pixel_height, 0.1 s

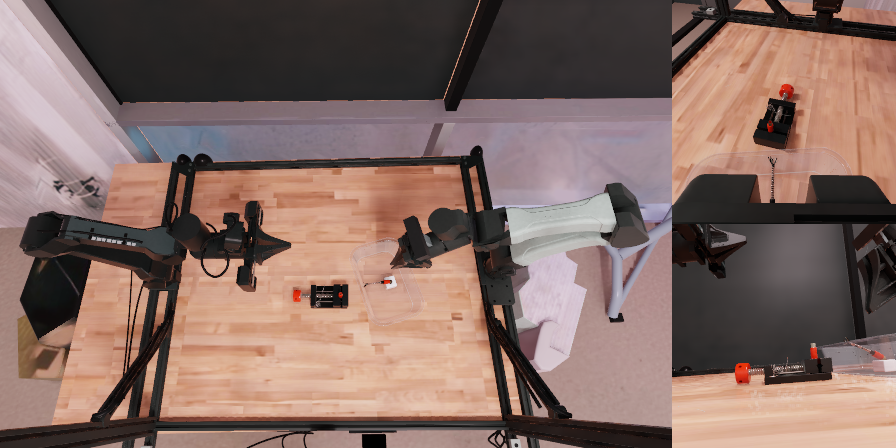R 152 937 305, -82 54 -19, -23 0 97, 7. Camera 1062, 1 91 41, 100 -1 0

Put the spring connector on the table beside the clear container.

R399268107506502478541
